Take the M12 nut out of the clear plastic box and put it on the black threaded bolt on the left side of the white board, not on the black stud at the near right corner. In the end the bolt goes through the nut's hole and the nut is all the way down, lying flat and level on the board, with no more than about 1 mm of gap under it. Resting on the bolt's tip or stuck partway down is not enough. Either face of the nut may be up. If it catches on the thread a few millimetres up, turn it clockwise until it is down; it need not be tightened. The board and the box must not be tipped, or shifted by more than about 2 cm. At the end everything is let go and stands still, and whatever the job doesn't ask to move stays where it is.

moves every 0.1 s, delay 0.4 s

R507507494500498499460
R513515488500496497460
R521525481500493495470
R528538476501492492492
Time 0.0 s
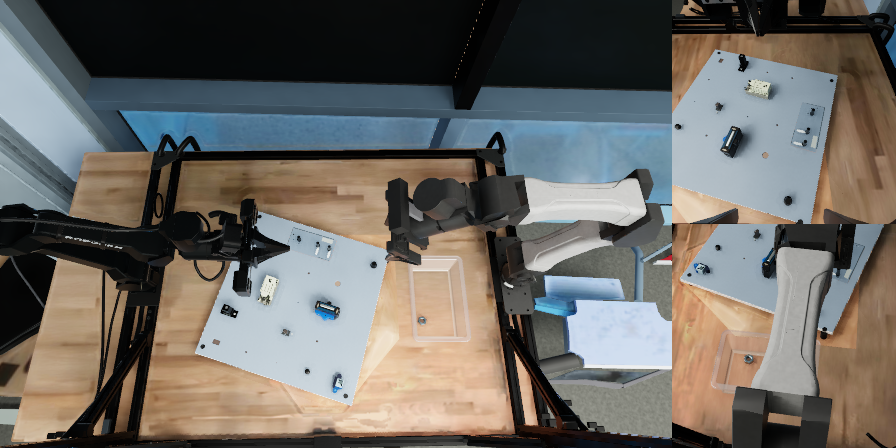C567 R530712328426568500502502600074

R529543478501492490509
R529543478501492490500
R528541480501493491500
R528539479502493492500
R529540479502493492500
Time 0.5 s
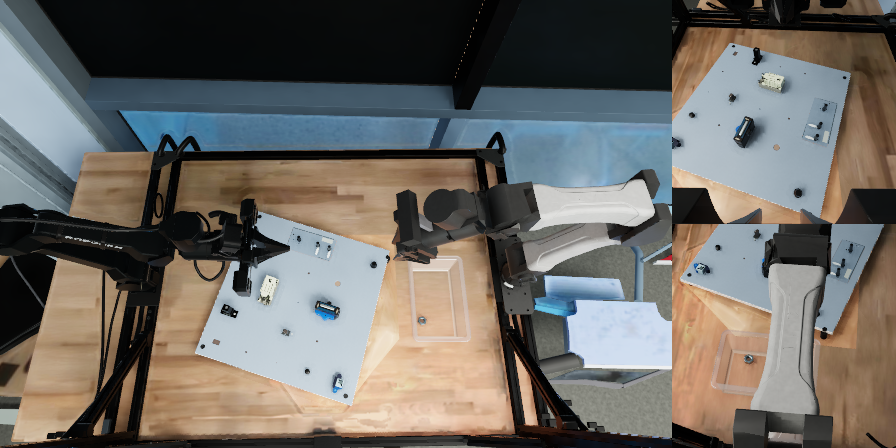C567 R535716323427568495495502600032

R529541481502494492500
R528540483502495492500
R527542484502495492500
R525542485502496492500
R521537489502497493500
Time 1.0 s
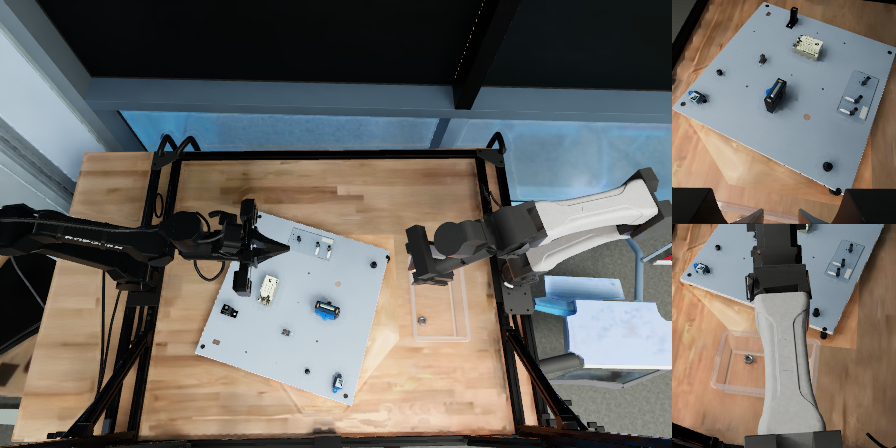C567 R546727313434574486482502598030

R518534492502500495500
R514530495502502497500
R513529496502503498500
R511526499502503498500
R509523500502503498500
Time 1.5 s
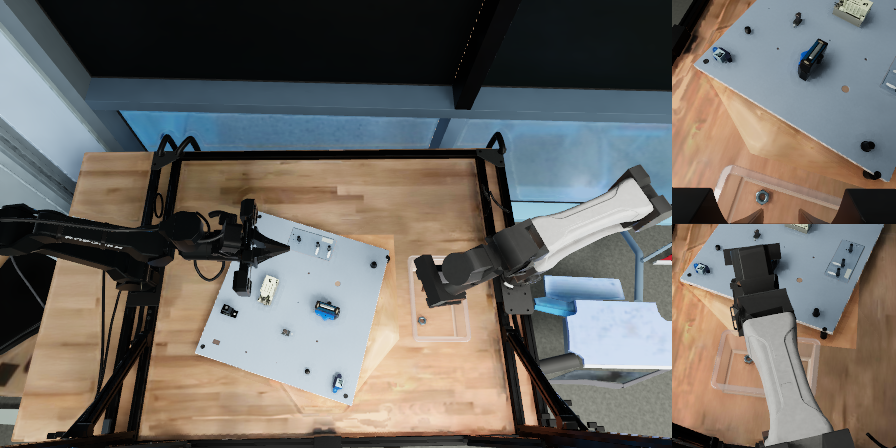C567 R555739305441578480472503596030

R508521501502503498500
R508521501502503498500
R509522502502503498500
R509522503502502498500
R509521503502502498500
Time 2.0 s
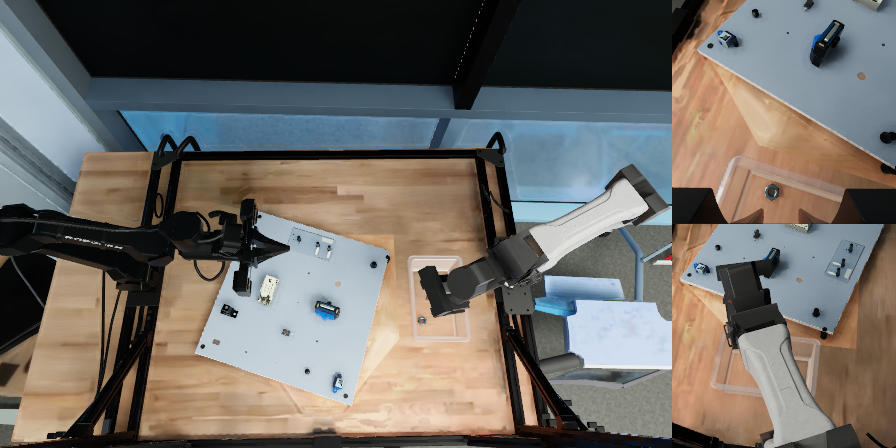C567 R558745302442579480472503596030

R508519503502502498500
R507516503502502497500
R507515504502502497500
R507514505503502497500
R508514505503502497500
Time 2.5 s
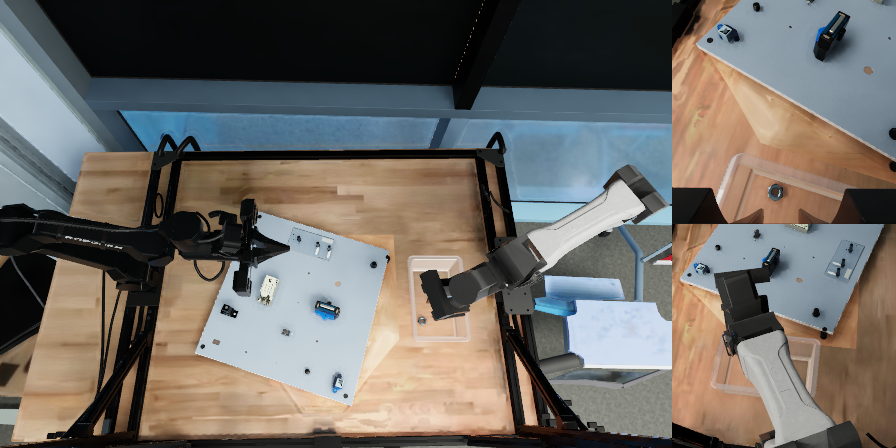C567 R559749301441578480472503596030

R508515505503502496500
R508515506503502496500
R507513505503501497500
R505509504502501497500
R503505502
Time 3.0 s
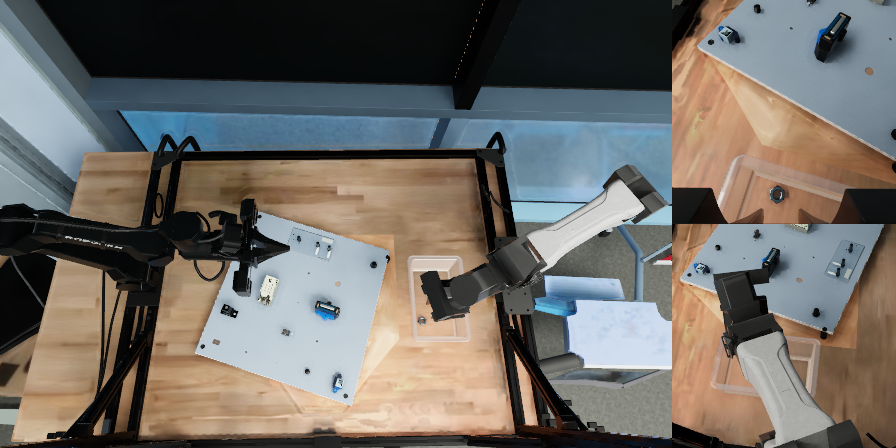C567 R558749300440578480473504596030

R501502501
R501502501
R501502501
hold
hold
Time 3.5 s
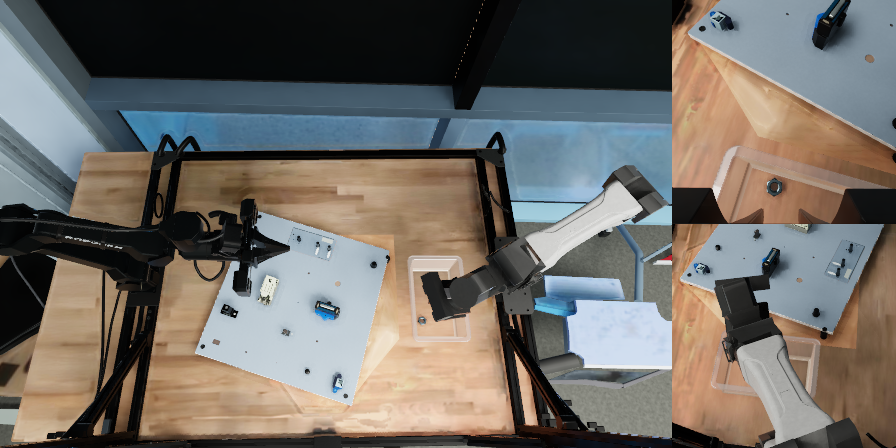C567 R560752301442579482474502597030

hold
R499511499
R497522497500502500500
R495529495500503500500
R493525493499503502500
R488515490498503505500
R486504490497502507500
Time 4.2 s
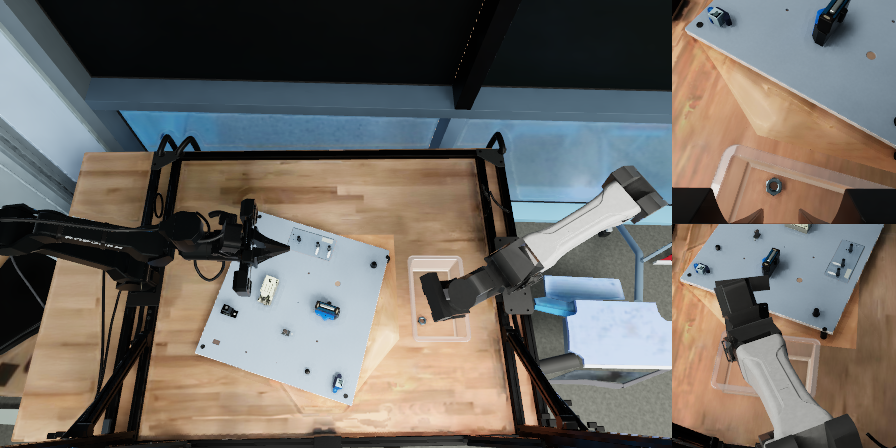C567 R560754302443580483474502597030

R486503491497502506500
R488503492497501505500
R491505493498501504500
R493506494498500503500
R493505494498500503500
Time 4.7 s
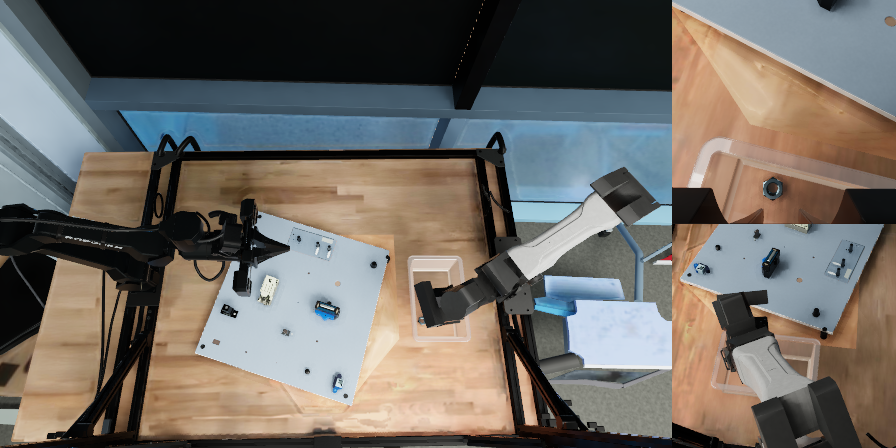C567 R561765301445582487477501597030

R493504494498500503500
R494504494498500503500
R494504494498499503500
R495502495499499503500
R495500495499499503500
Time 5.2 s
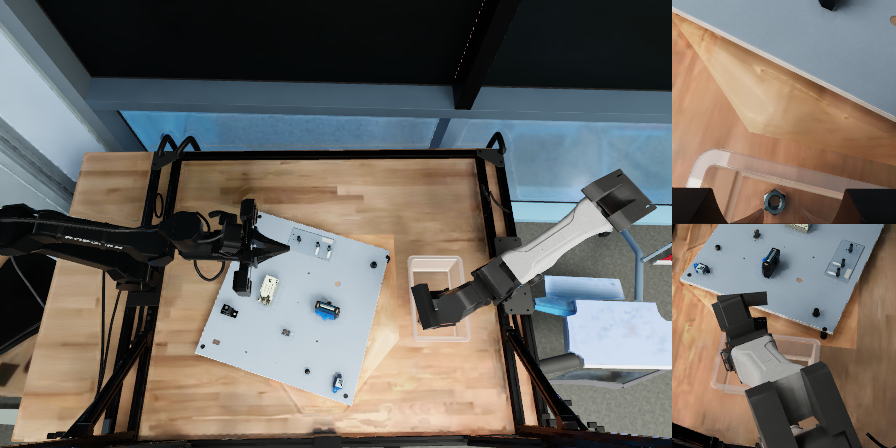C567 R559768300444582487479501598030

R495497495499499503500
R496497496
R497498497
R497498497
R497498497
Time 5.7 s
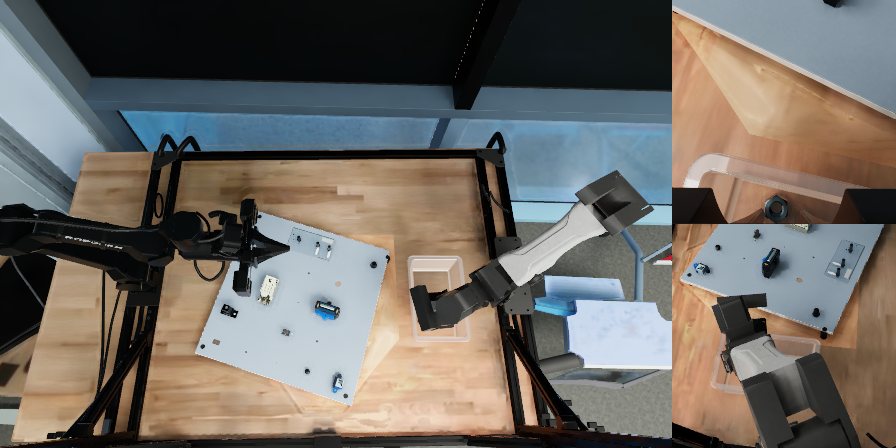C567 R558769300443581486479502598030

R499499498
hold
hold
hold
hold
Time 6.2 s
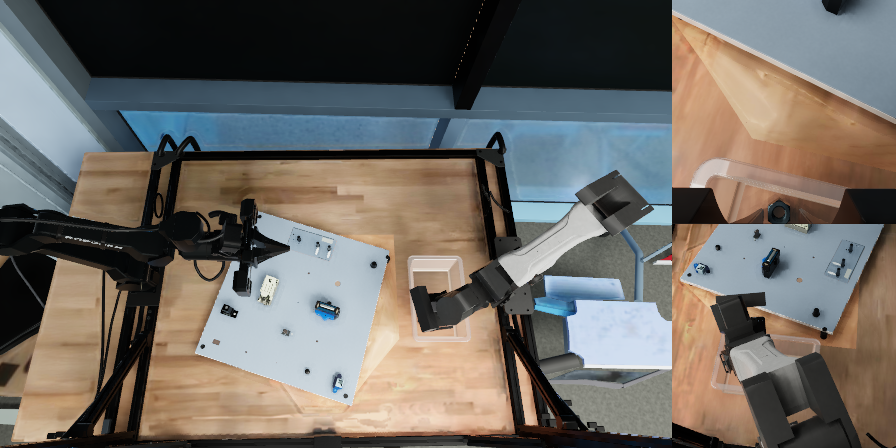C567 R557769299442580485478502598030

R500501501500500500470
R500500501500500500470
R500500500500500500483
R500500500500500500484
R500500500500500500485
R500500500500500500485
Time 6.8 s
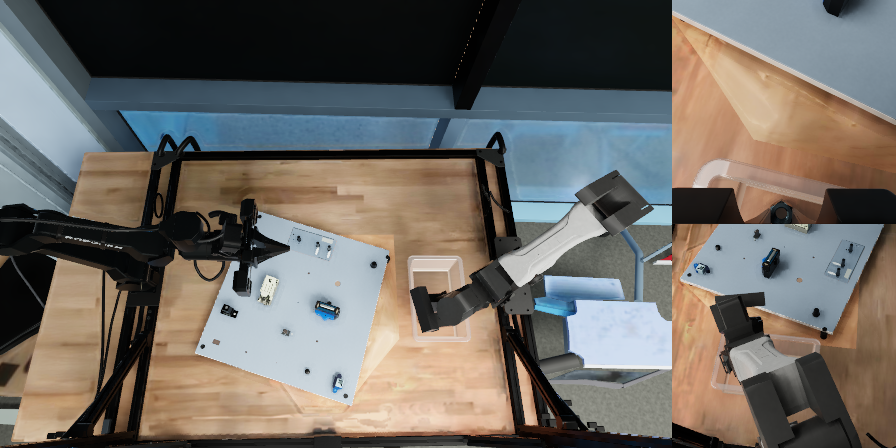C567 R557769299441580485478502598017

R504490503
R507480505
R509468507
R510461508
R506449506
R503440504
R491448499501500497490
R482461496502500496490
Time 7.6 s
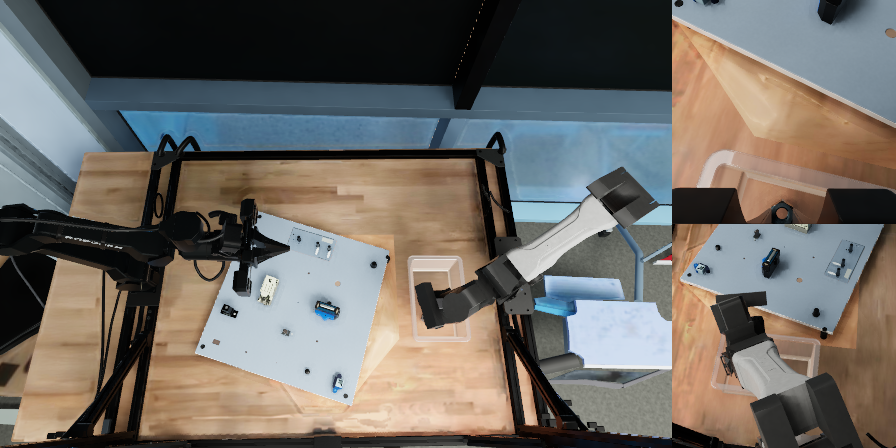C567 R559764300440579485478502597016

R479478496503500495490
R475491493503499494490
R469494489501498496490
R462493485500498498490
R470491487498497500490
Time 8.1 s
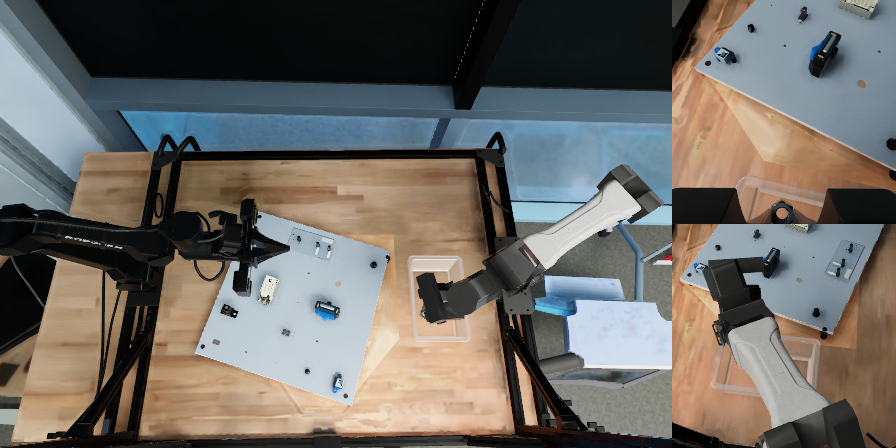C567 R553745297438577484479503598016

R466488483497497502490
R461487481496497503490
R452488477496497503490
R462488482496497504490
R462488482496497504490
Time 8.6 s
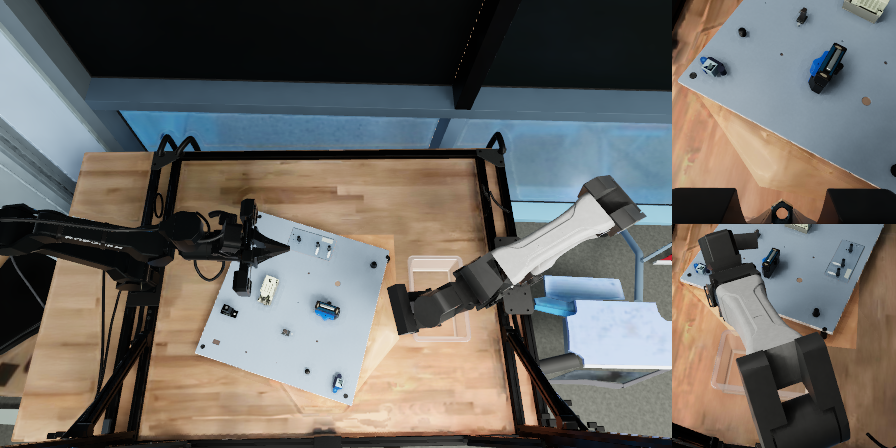C567 R543747295443582489480499598016

R460488482496497503490
R451489478496498503490
R462490483496498502490
R464490484496498502490
R462490483497497502490
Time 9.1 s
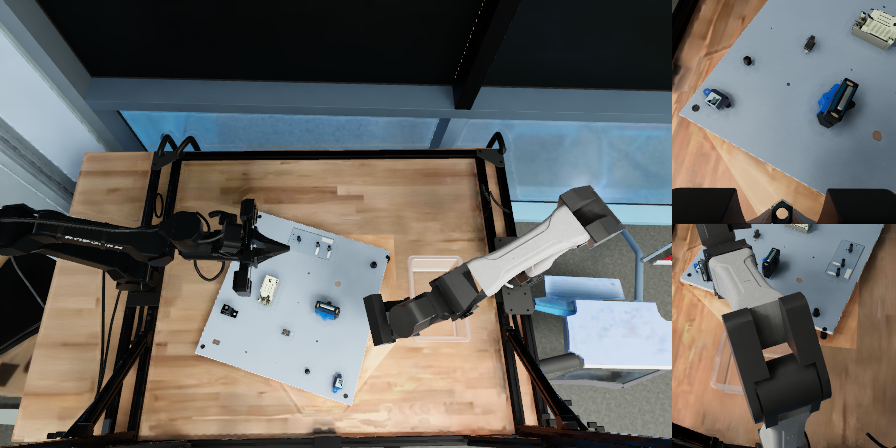C567 R530747290443581489480499598016

R454492481497497501490
R467494486498497500490
R470496488498498499490
R470497488499498498490
R461498484499498498490
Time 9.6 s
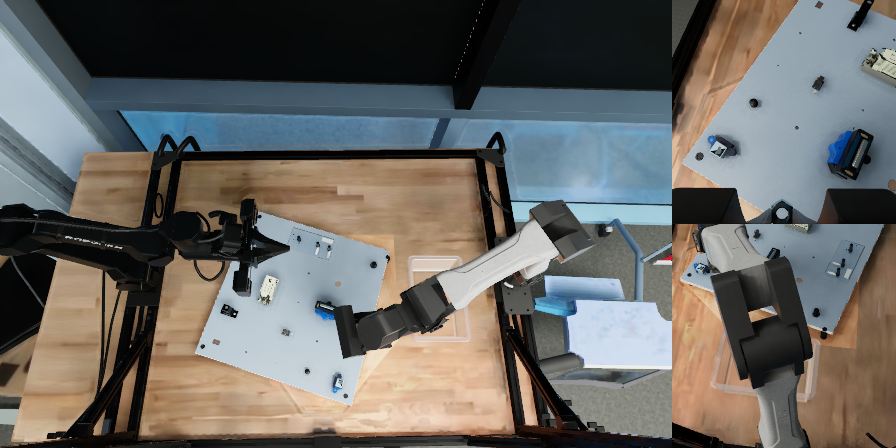C567 R515746283441580488480500598016

R472498489499497498490
R478505490499497497490
R482510491500497496490
R482510490499498496490
R486514491499498497490
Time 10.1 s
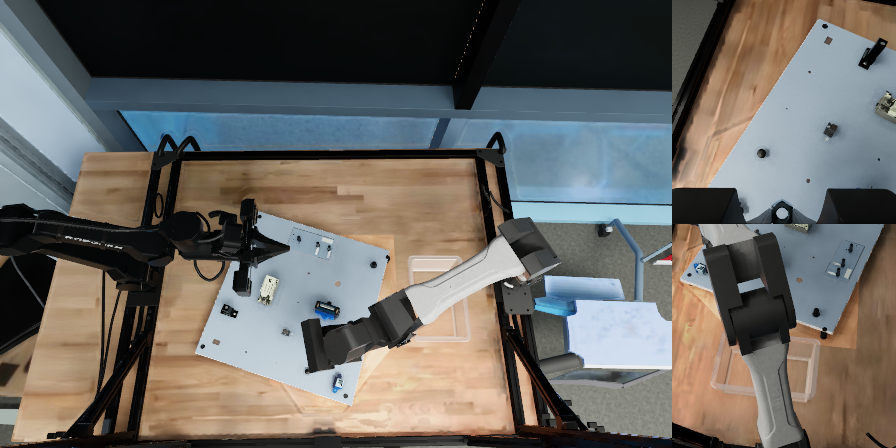C567 R499745277439578487480501598016

R492513492499498497490
R492512491499498497490
R492507491498498498490
R493505492
R495503493
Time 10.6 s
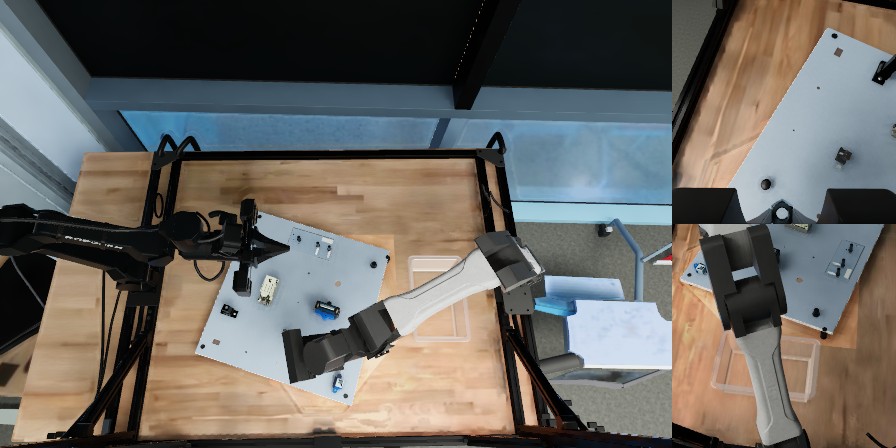C567 R492750274440579487479500598016

R494504492
R493505491
R492505490498498501490
R492504488497498501490
R491501488497498502490
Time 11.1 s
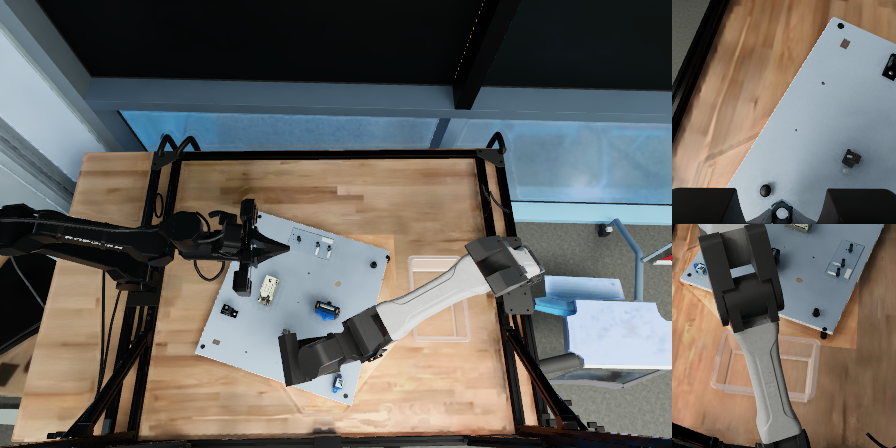C567 R491754273441580488479500598016

R492498488496498502490
R493496488496498502490
R493495489496498502490
R494496489497498501490
R494496489497498501490
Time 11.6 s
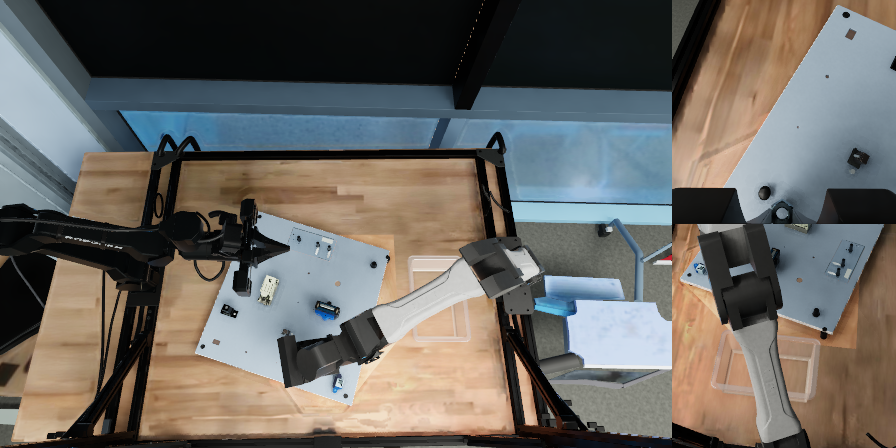C567 R491758273443581488479499598016

R495496491497498501490
R499498494
R500500497
hold
hold
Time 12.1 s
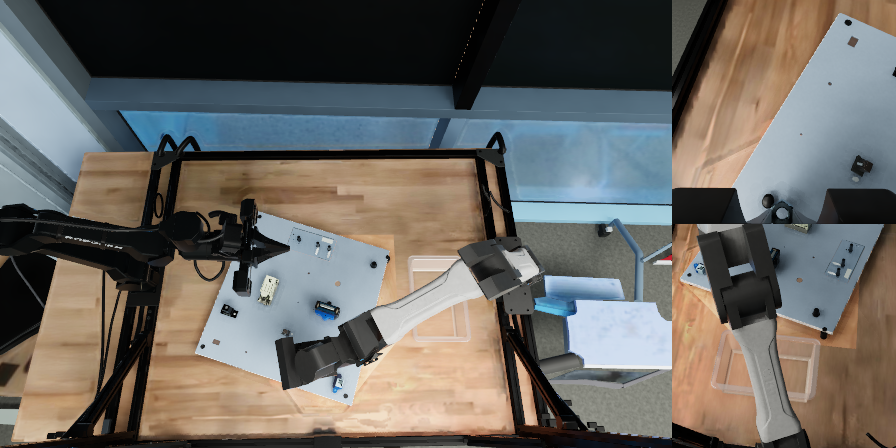C567 R489757271441580487479500598016

hold
hold
hold
R499501499
R499502497
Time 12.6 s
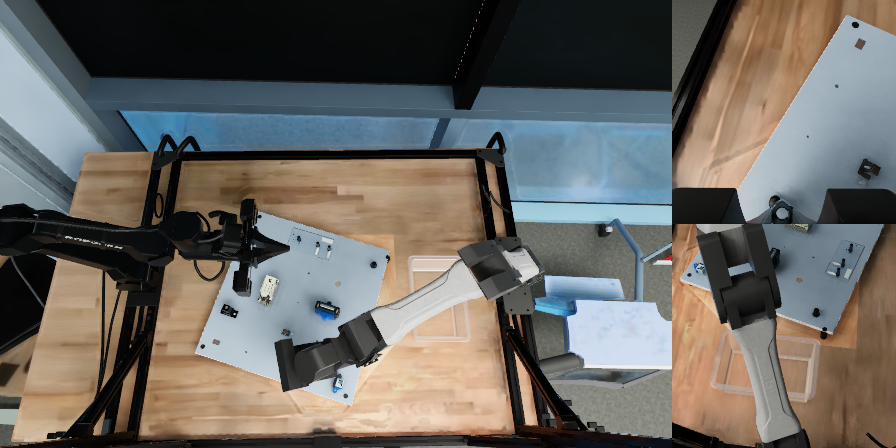C567 R489757270442580485477502597016

R499503495
R500503494
R500502496
R500501498
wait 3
R500501501
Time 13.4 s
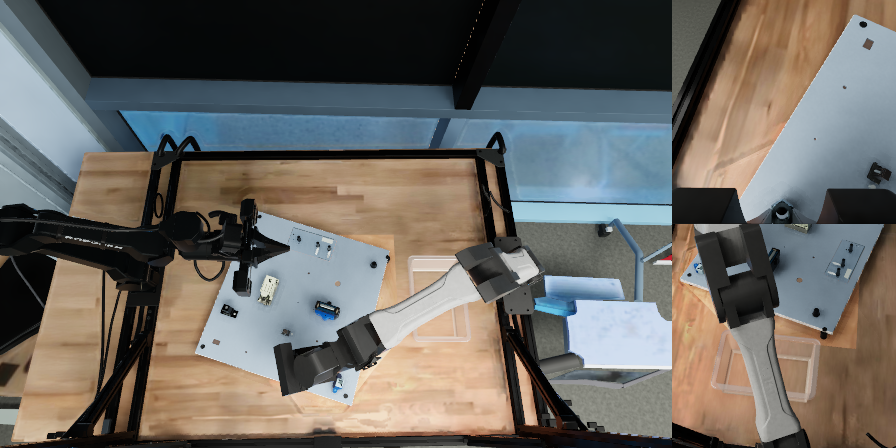C567 R489758268442580484477502597016

R500502501
R501504501
R501505501501501499490
R502507502
R503509502
R503508502502500498490
R503508502
R503510502502500498490
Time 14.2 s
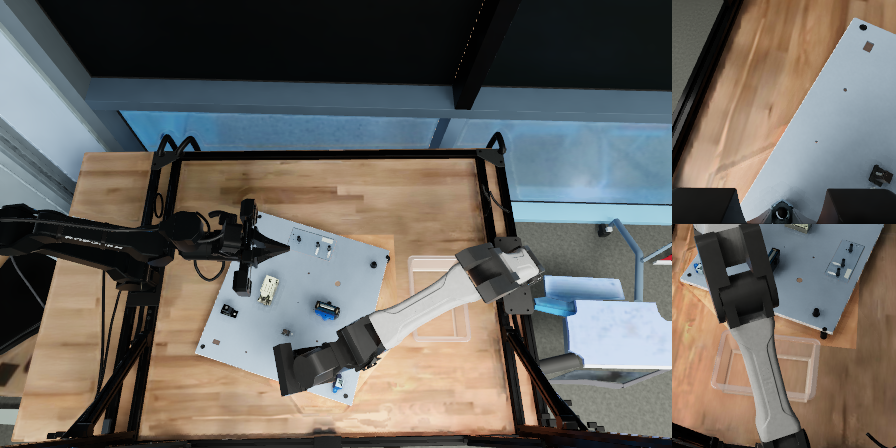C567 R489758268441579484477503597016

R502511502502500497490
R502512502502500497490
R502512501502500497490
R502505501
R502504501
R502504501
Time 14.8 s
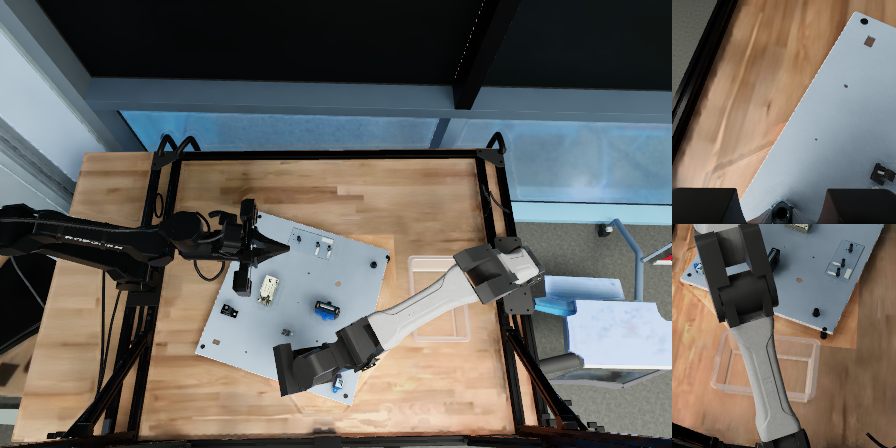C567 R489760268442580485478502597016

R502503501
R502504501
R502504501
R502504501
R502503501
R502503501
R502503501
R502503501
R502503501
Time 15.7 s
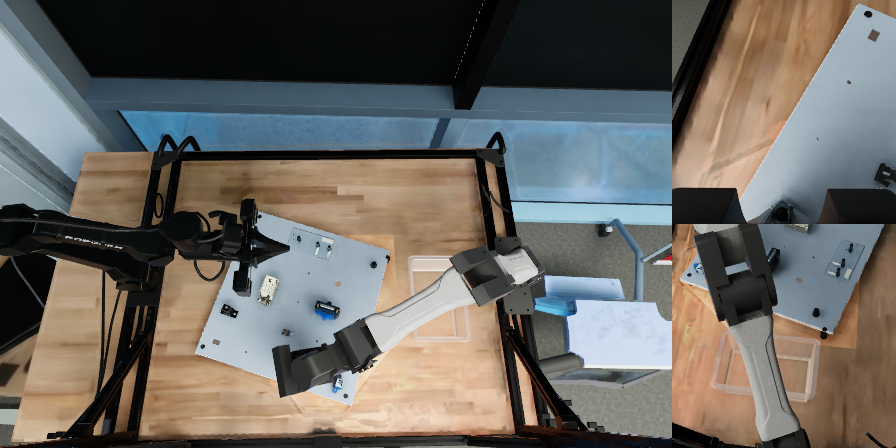C567 R489761268443581486478502597016

R502503501
R501501500501500499529
R500499500501500499529
R500497500501500499527
R502492501500500500506
R504481501
R505470502
R510455504
R515442505
R520437506
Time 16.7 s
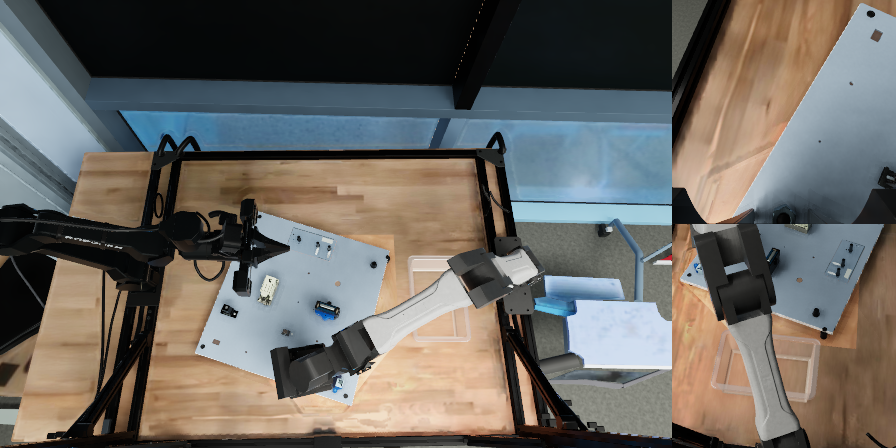C567 R488762268443581486478501597045

R522430506
R514437504498500504500
R508449503497501505500
R505463504498501504500
R506472506499501503500
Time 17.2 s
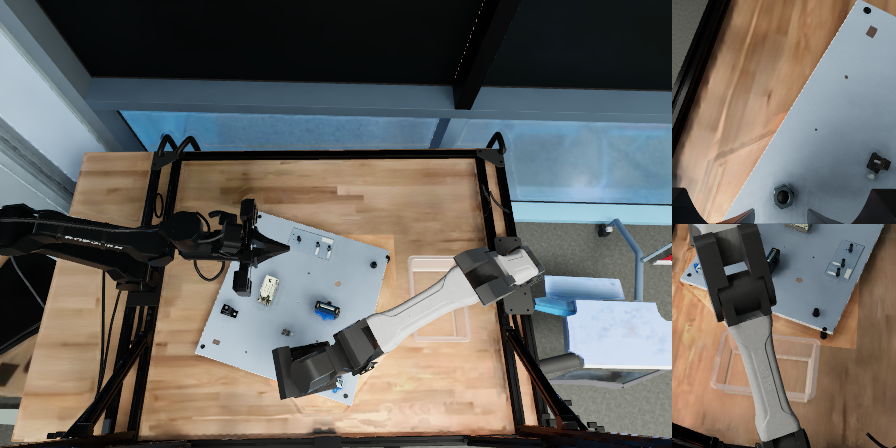C567 R492756268447584488477500597045

R505473506499501503500
R504472505498501503500
R503473504498501503500
R502477503498501503500
R500485503499501503500
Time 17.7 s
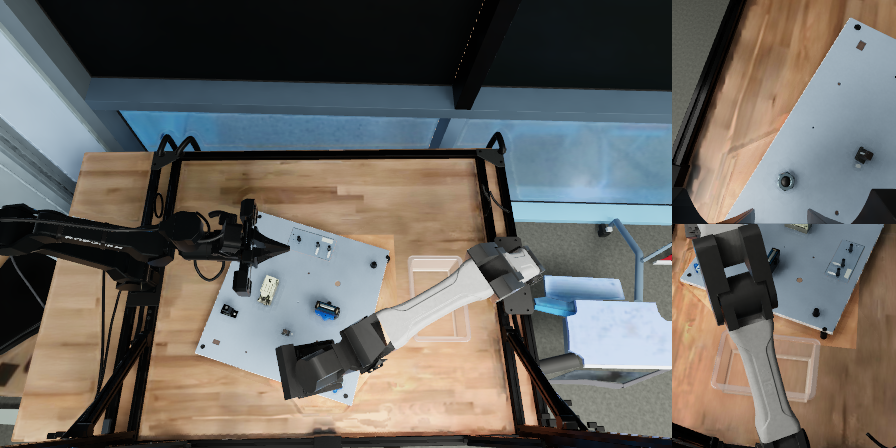C567 R494748268446583487477500597045

R499495502
R499503502
R499506502
R499506502
R499506502
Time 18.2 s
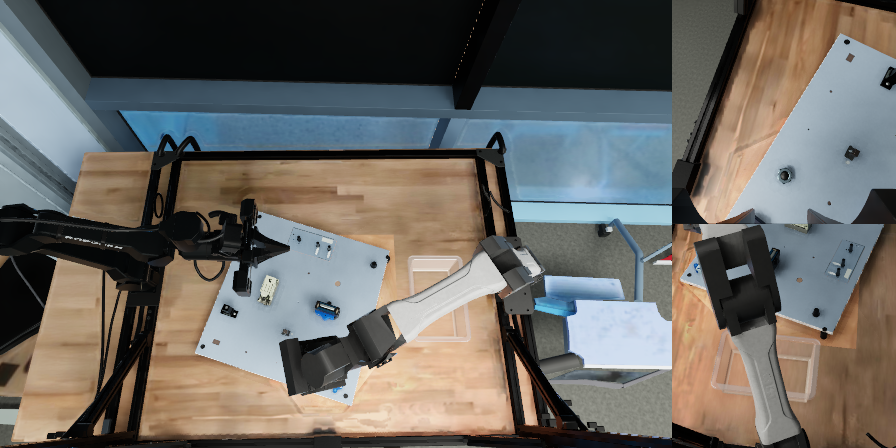C567 R495740269443581485477502597045

R499506501
R500506501
R500506500
R500506500
R500506500
R500506500
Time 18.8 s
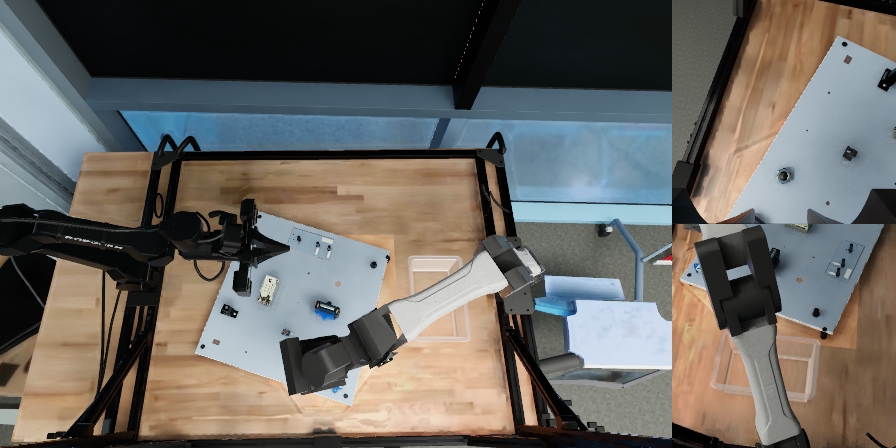C567 R495740269443581486477501597045

R500506500
R500506500
R500505500
R499504499
R499502499
R498502499
R498502499
R498501499
R498501499
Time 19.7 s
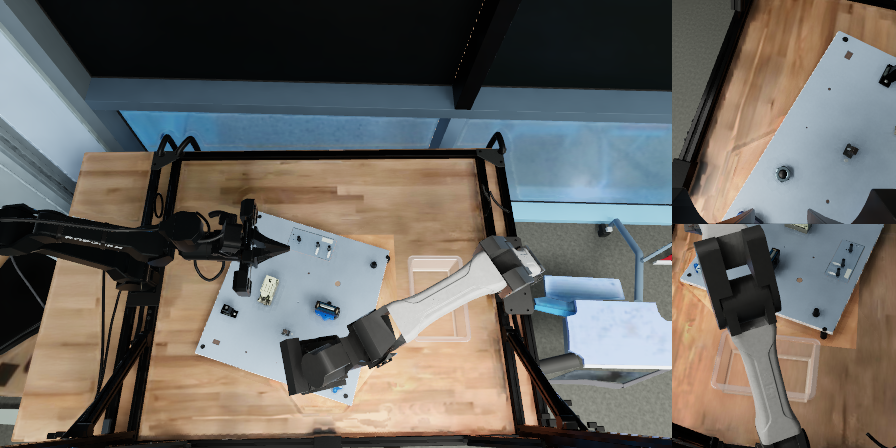C567 R495741269444582486477501597045

done
